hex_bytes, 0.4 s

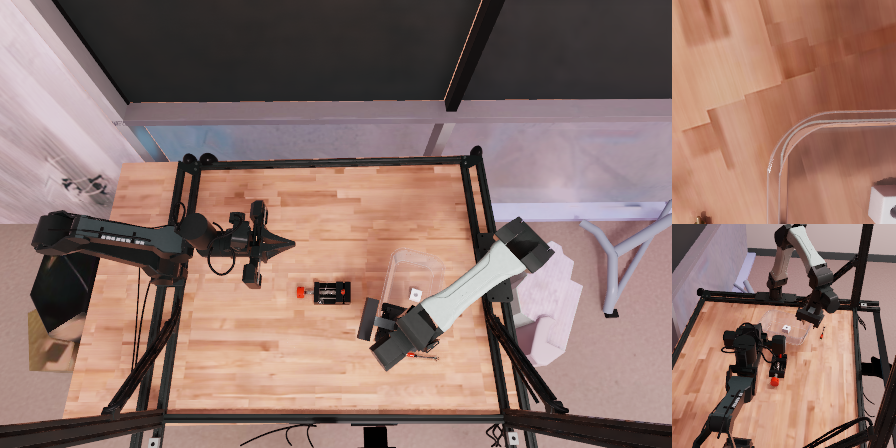R 187 989 141, -10 97 23, 25 -20 95, 41. Camera 1067, 0 92 39, 100 0 0

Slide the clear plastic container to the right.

7FC7FB88C7FE7F78176CE
